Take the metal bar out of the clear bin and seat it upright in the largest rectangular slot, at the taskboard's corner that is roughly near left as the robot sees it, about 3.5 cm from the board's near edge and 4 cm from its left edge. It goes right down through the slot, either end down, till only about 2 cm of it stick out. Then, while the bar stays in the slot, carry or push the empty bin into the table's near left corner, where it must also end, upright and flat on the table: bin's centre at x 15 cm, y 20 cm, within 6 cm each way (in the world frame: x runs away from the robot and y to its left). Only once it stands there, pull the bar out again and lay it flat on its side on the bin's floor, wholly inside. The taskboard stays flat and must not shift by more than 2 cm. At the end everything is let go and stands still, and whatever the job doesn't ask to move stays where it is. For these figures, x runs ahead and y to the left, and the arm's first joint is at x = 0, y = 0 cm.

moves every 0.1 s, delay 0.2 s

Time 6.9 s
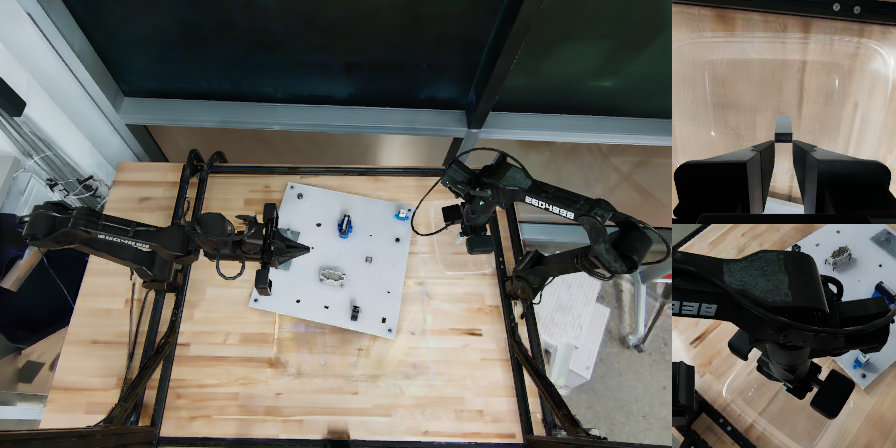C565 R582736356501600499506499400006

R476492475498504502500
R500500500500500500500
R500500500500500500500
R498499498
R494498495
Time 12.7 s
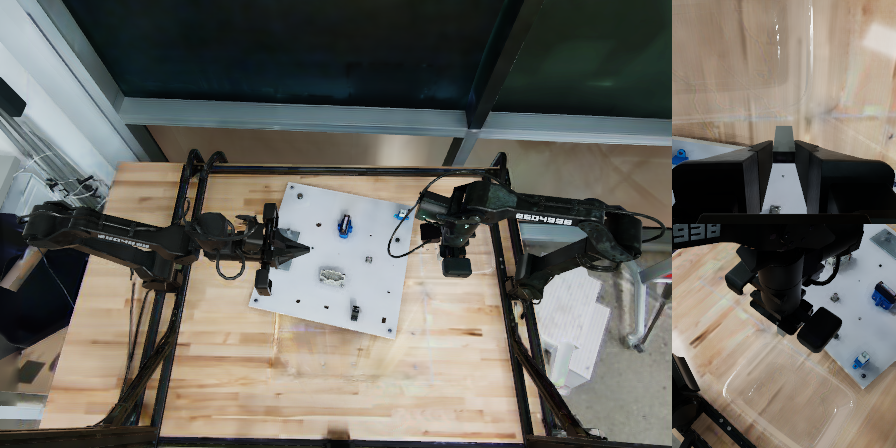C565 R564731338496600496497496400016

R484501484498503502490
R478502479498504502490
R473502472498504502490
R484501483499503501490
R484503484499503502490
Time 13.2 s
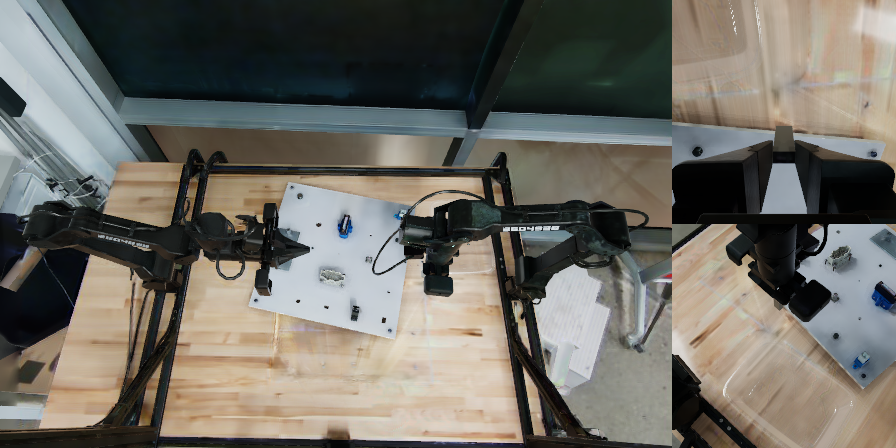C565 R553731327493600494490493401016

R479504479499504502490
R474505472498504502490
R484503483498503501490
R484505485499502502490
R480507480499503502490
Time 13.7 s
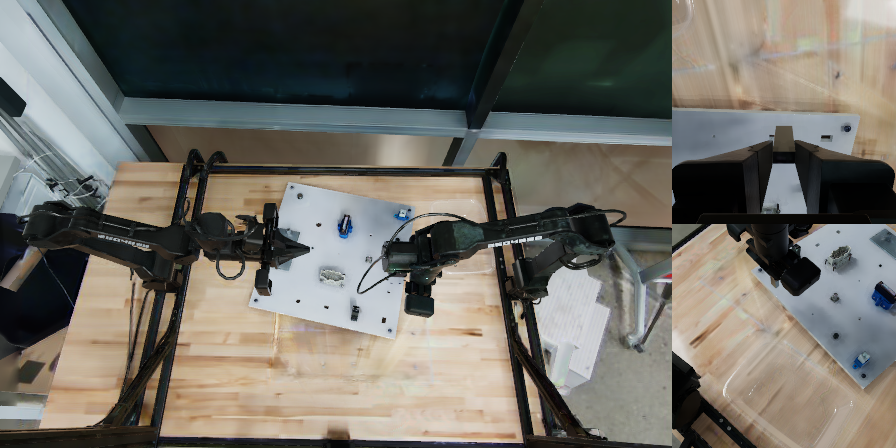C565 R544733317490599493485491402016

R478508476498503502490
R484505484499503501490
R489508489
R491512491
R492512492499501501490
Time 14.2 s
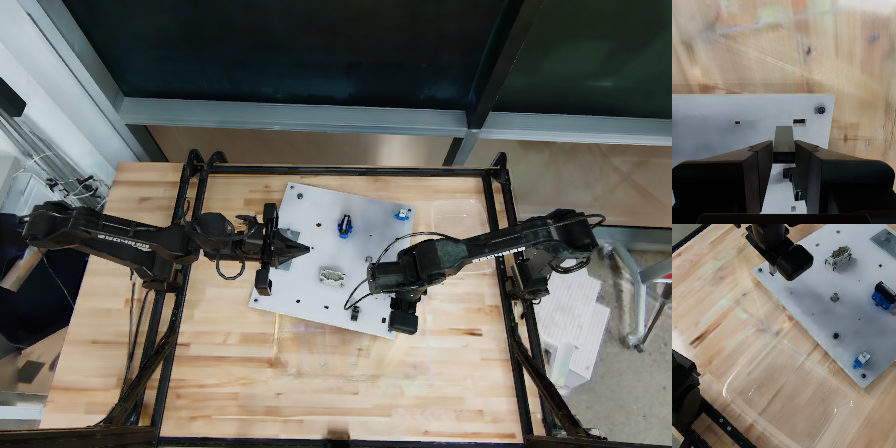C565 R535737308488599491481489402016

R493509493
R495508495
R496506495
R496504496
R497504496
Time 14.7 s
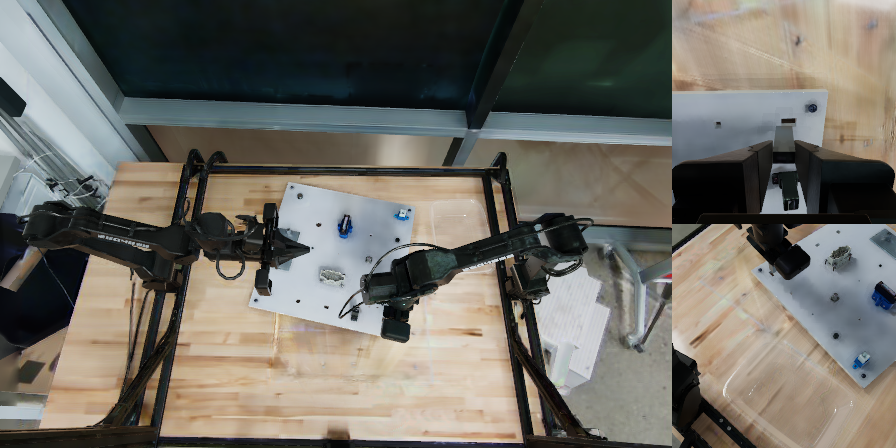C565 R532742305487599491480489403016

R497505497
R497504497
R497503498
R498502499
hold
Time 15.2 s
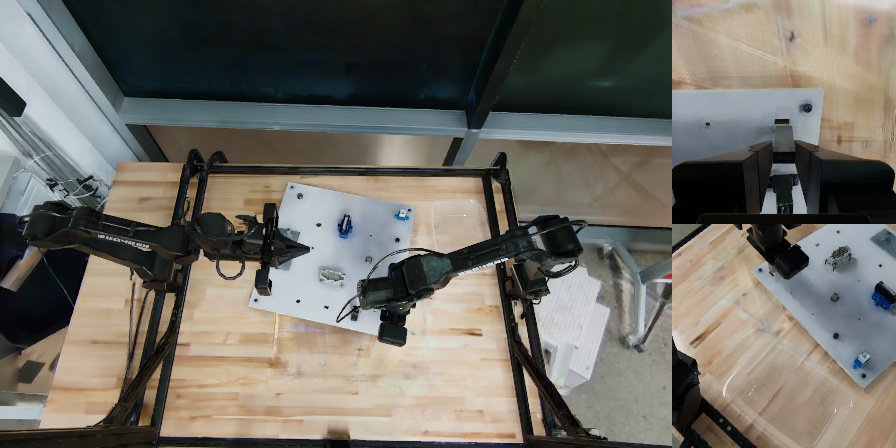C565 R531744303487599491480489403016

hold
hold
R499502499
R498504499500501501490
R499506500
R499506500
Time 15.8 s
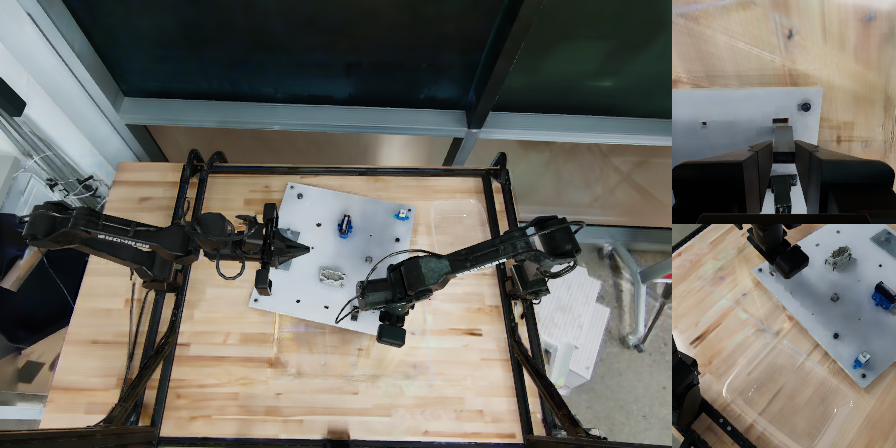C565 R530745303487599491480488403016

R500505500
R500505500
R500500500
R500500500
hold
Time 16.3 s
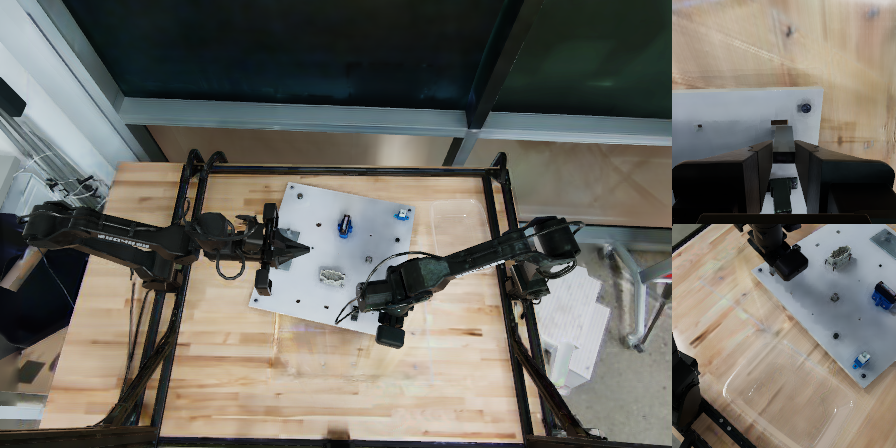C565 R530746303486599491479488403016

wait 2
R502501501
R504502503
R504502503
R504501503
R505502504
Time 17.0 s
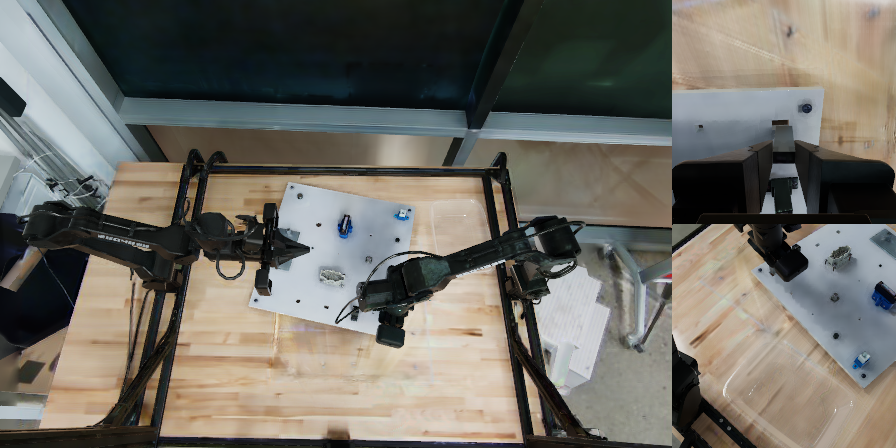C565 R530746303485598491479488403016

R506503504
R506503505
R504502504
R502502502503500495490
R499503500506500491490
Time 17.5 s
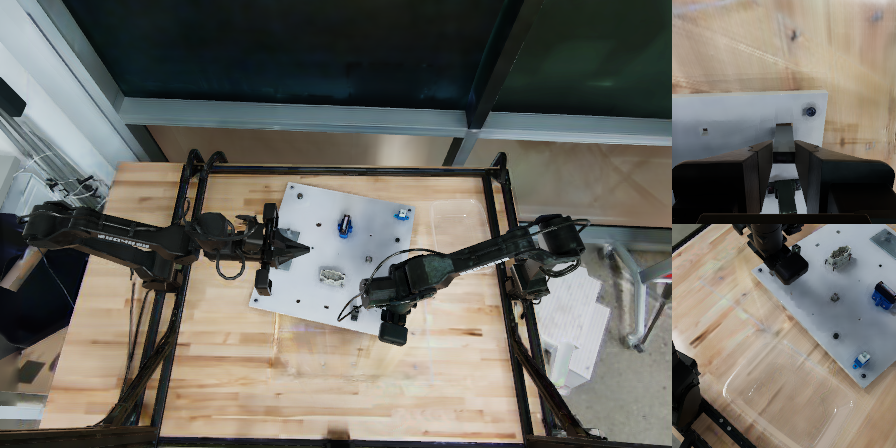C565 R531746304484598490480486403016

R498503499507501490490
R499505500506501491490
R499506499505501492490
R500507500503500495490
R500500500500500500490
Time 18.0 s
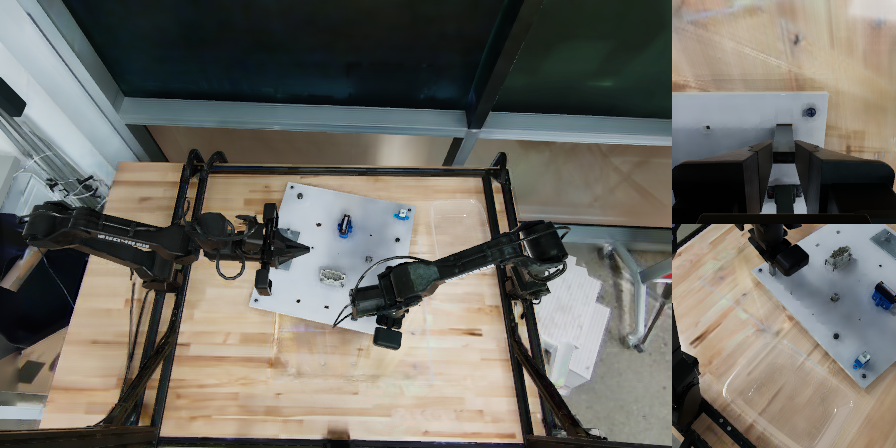C565 R530746303496600498479497402016

R500500500500500500490
R500502501
hold
R500502500
R500498500499500502490
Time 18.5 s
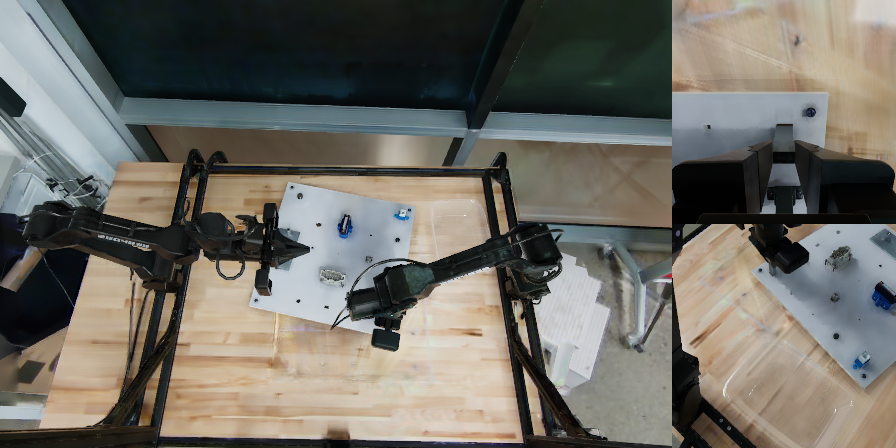C565 R530746303498600499479499402016

R500493499497500504490
R499495498495500508490
R499497497493500511490
R500499498495500507490
R500499500498500502490
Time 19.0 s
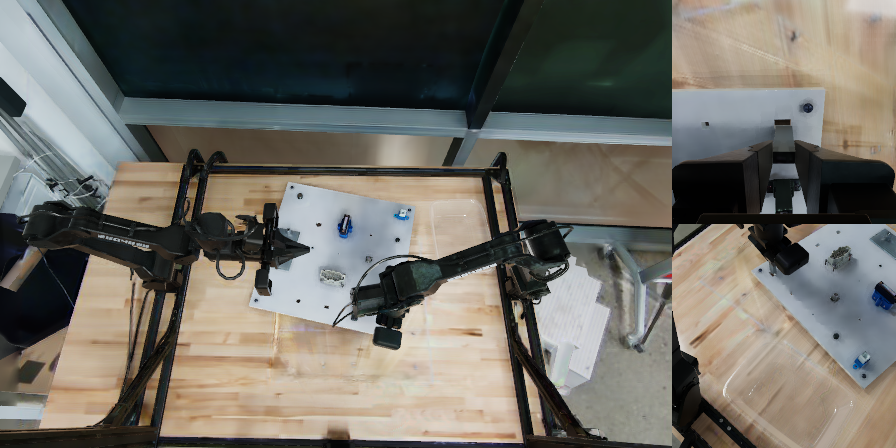C565 R530745303491599495478493403016

hold
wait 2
R499500499
R499501500500500501490
R499504500
R500506500
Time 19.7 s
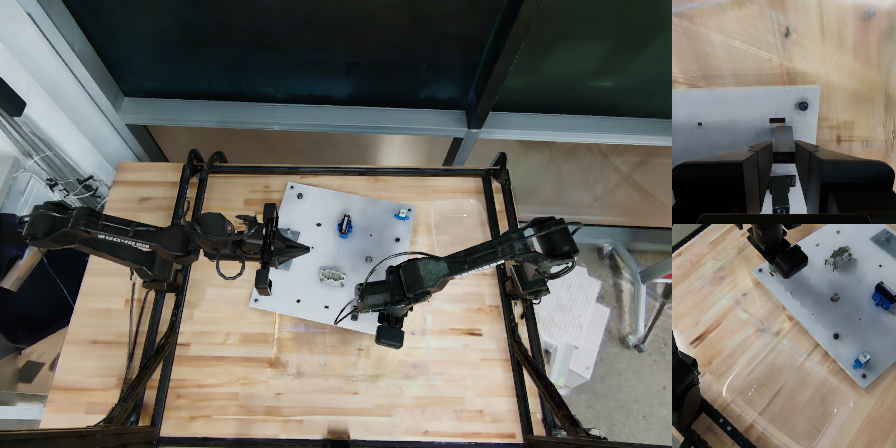C565 R530745302487599492479489403016

R500505500
R500505501
R500500500
R500500500
R499500501
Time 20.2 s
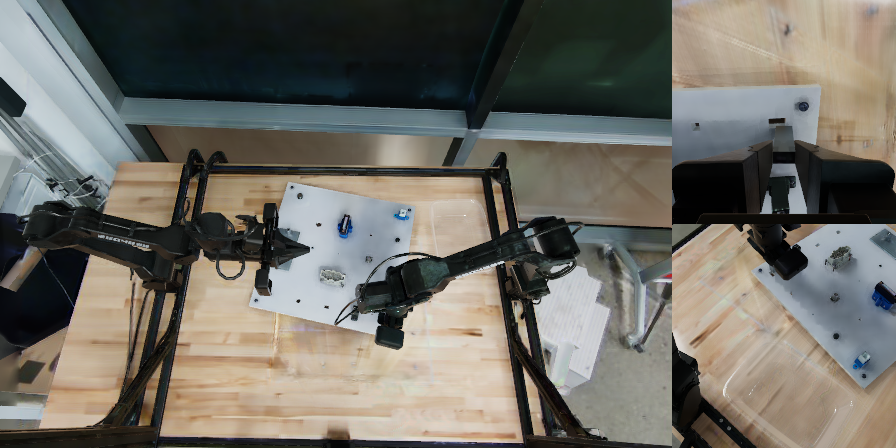C565 R529746302485599491479488403016

R500500501
R502501502
R504501503
R505502503
R505502503
R504501504
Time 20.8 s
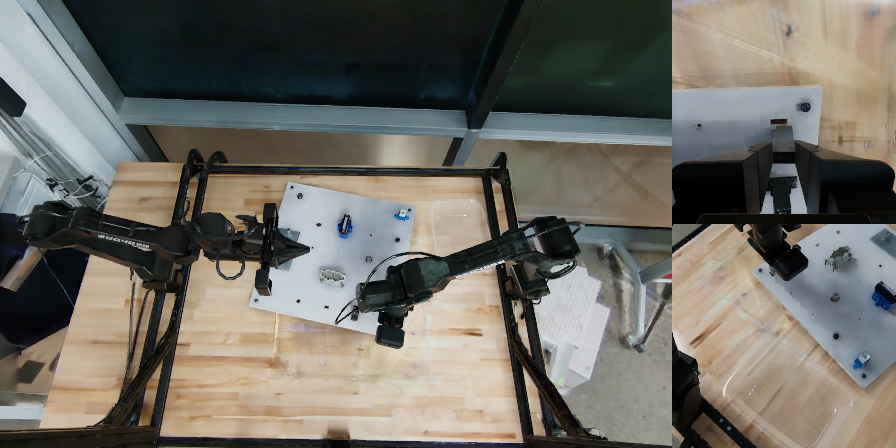C565 R530746303486599491479488403016

R505502505
R505502505
R506502505
R506502506
R504502505
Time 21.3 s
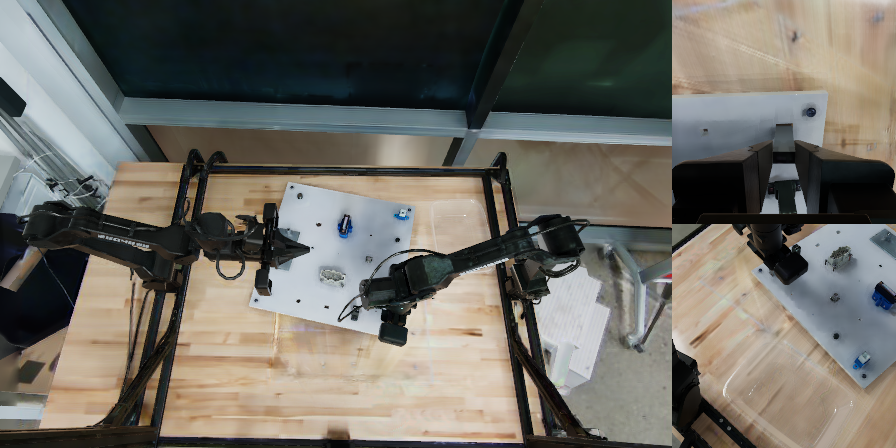C565 R531747304485598490479487403016

R500502502503500496490
R499503500506500492490
R498502499506500491490
R497503499505500492490
R497503499505501493490
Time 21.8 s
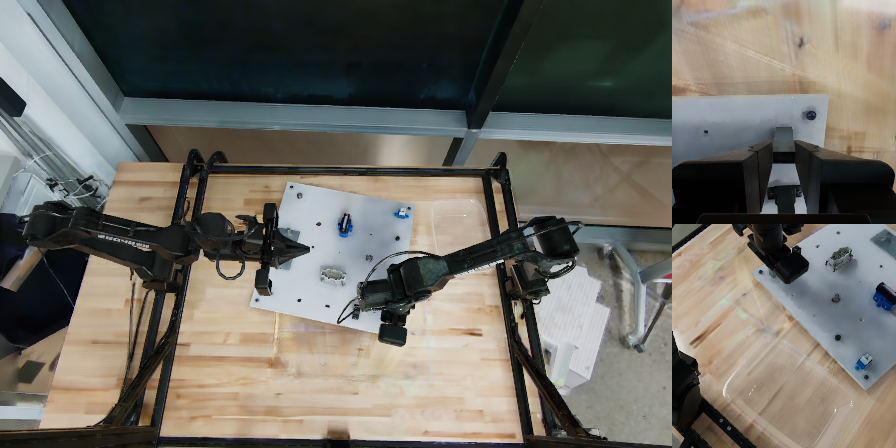C565 R532747304491599494480493402016

R498502499503501496490
R499503500
R498505500
R499506499
R498506499
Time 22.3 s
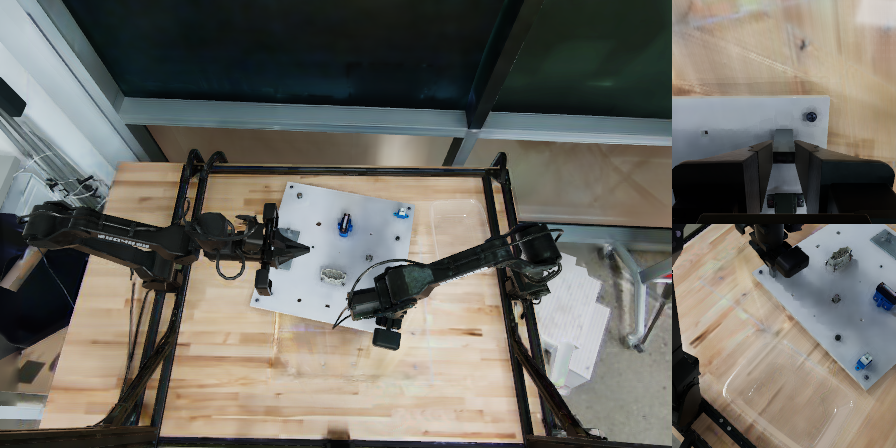C565 R531749304500600500479500402016

R498503499
R499504500
R499505500
R500506500
R499506500
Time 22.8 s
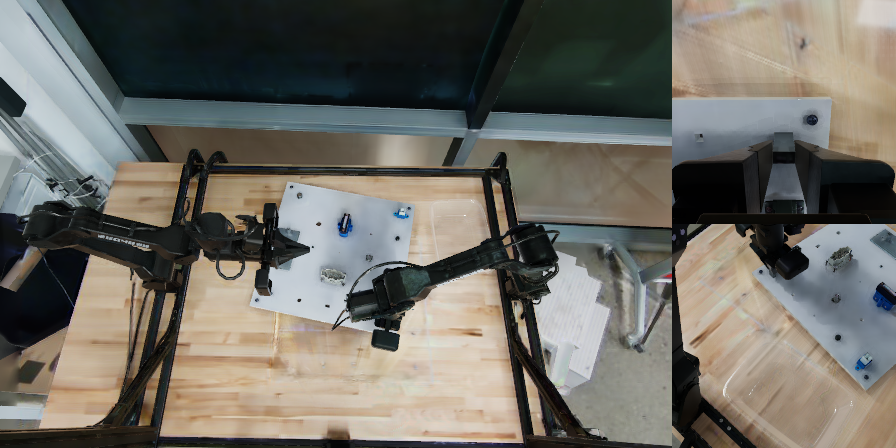C565 R531751304500600500479500402016

R499506500
R500505500
R500503500
hold
hold
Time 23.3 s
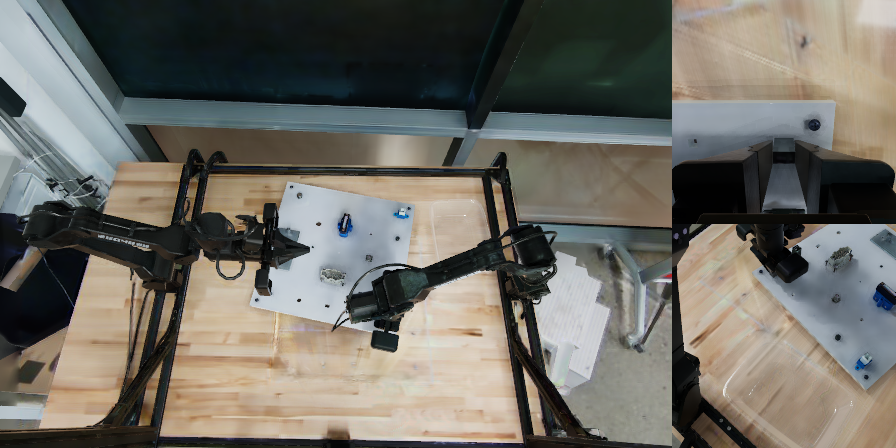C565 R531754304500600500479500402016

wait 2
R500499500500500500533
R500499500500500500533
R501484500500500500528
R502469501500500500508
R514462507503498500500
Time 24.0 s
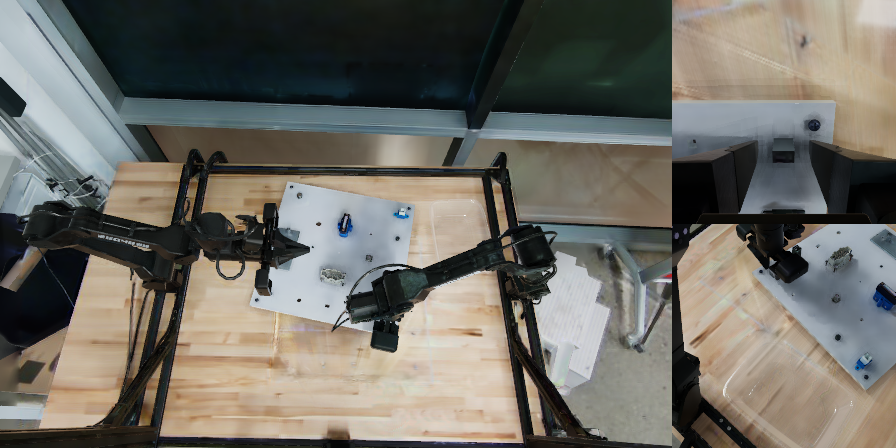C565 R530753304500600500479500402043

R527464512507496499500
R534479515508495499500
R535492516508495499500
R535499516508495499500
R534499516508495499500
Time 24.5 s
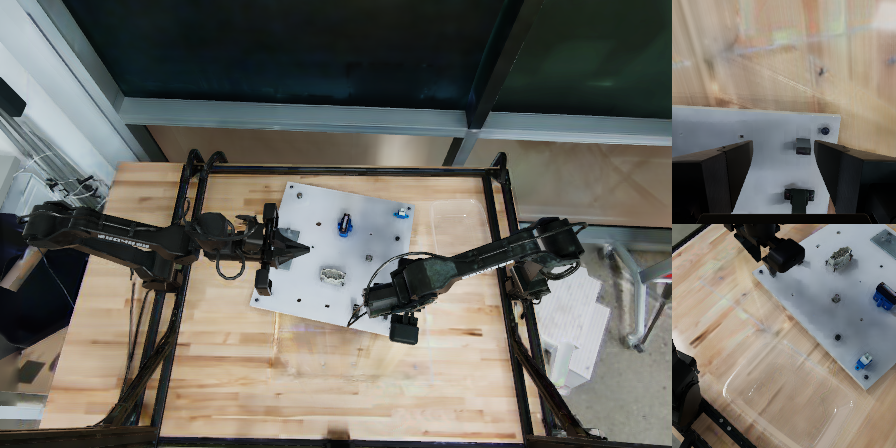C565 R541738308500600508484508402047

R534499516508495499500
R534500516508495499500
R535500516509495499500
R535501517509495499500
R535501516508495499500
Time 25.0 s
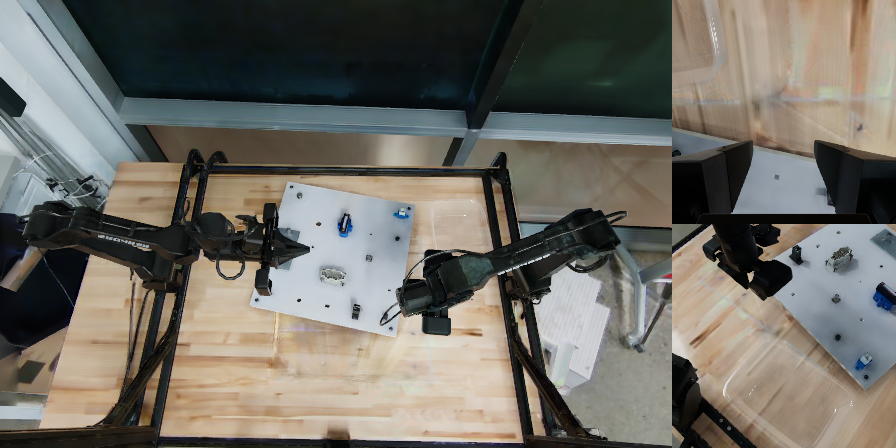C565 R557738315500598521493521402047

R534502516507495499500
R534502516507495499500
R530503514507496499500
R521502510505497500500
R516504508503498500500
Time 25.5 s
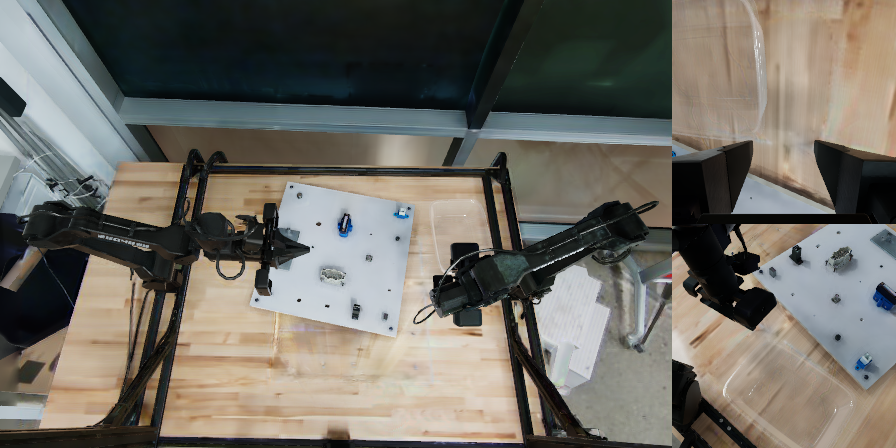C565 R574738323499594533502533406047

R515506506502499500500
R514507506
R511506505502499500500
R509505505
R507504504
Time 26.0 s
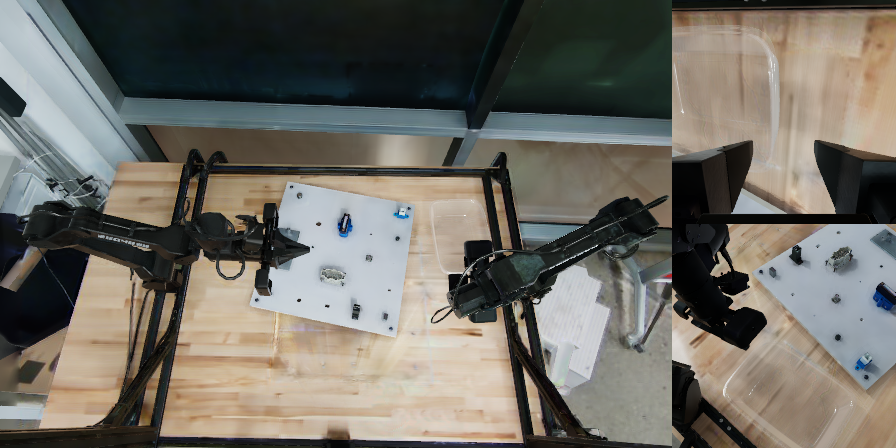C565 R582740326498593538505538407047

R506503503
R505502503501500499500
R505502503
R505502502501499500500
R505503502
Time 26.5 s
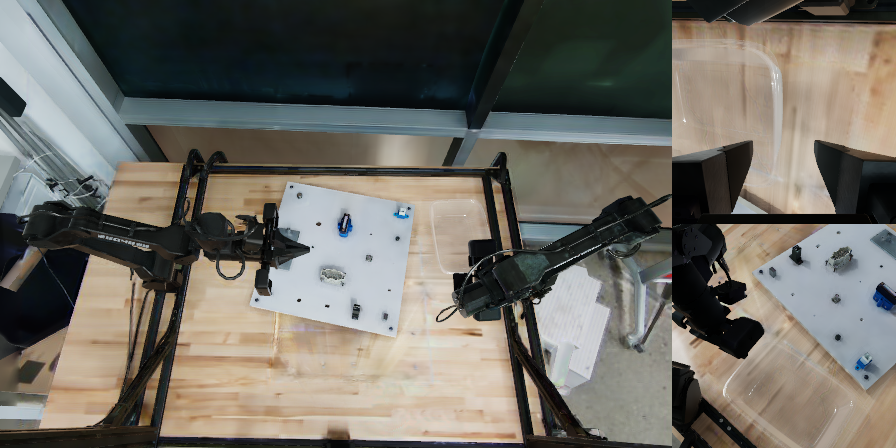C565 R585742328498592539505539408047

R503501502
hold
hold
hold
hold
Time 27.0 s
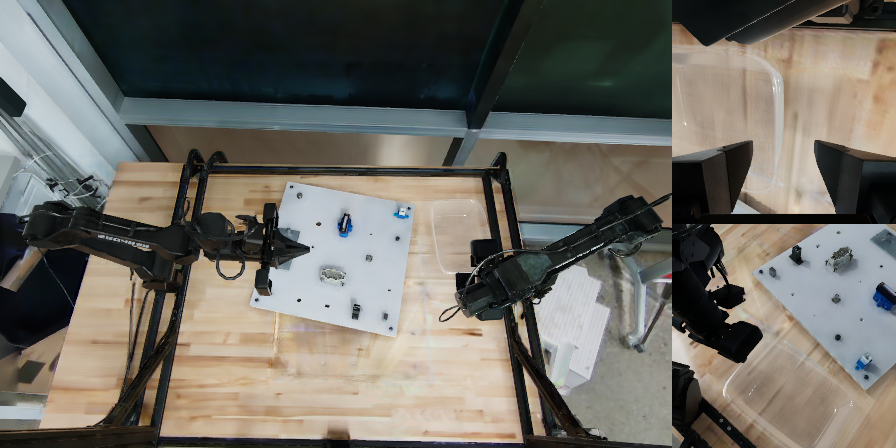C565 R587743328497592539506539408047

R500508504
R500515506
R500517507
R499510504
R499508503
R500508503
R500508504
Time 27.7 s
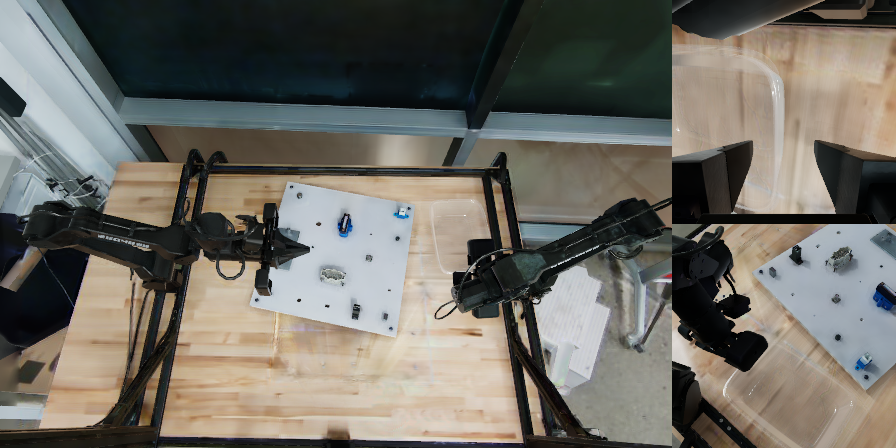C565 R587748331497592539506539408047

R500507503
R500506503
R500506502
R500506503
R500505502
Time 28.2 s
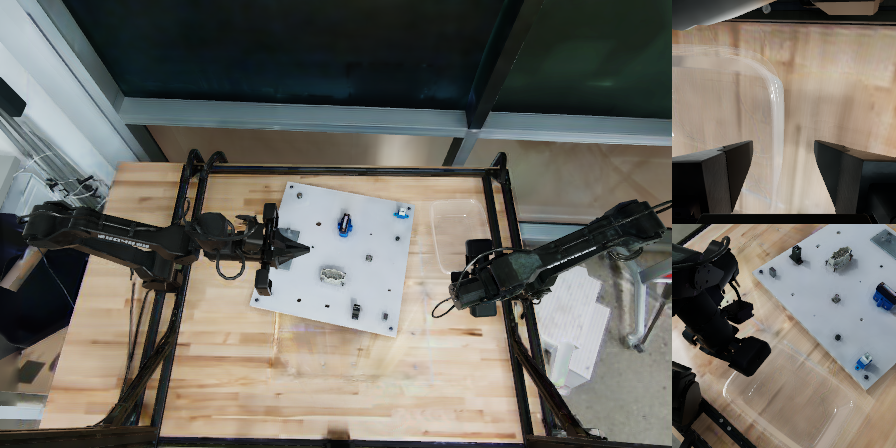C565 R587752332497592539505539408047

R500503501
R500501500
hold
hold
R500500500501500500460
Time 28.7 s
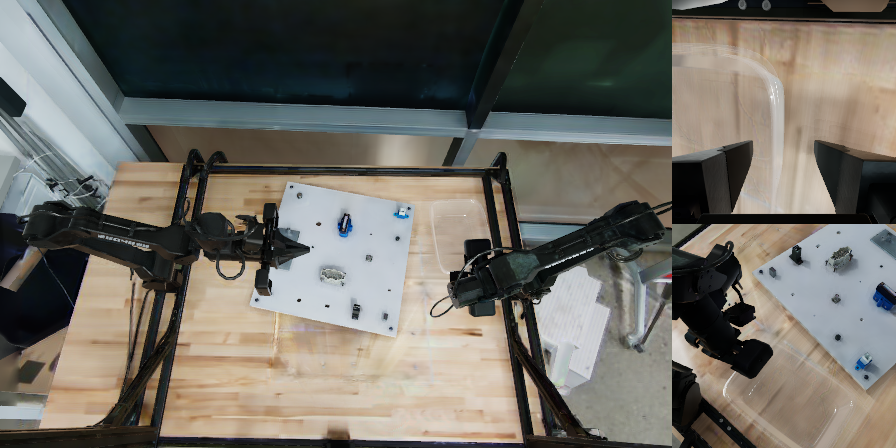C565 R587753333498592539506539408047

R500500500501501500460
R500500500500500499465
R500500500500500500484
hold
hold
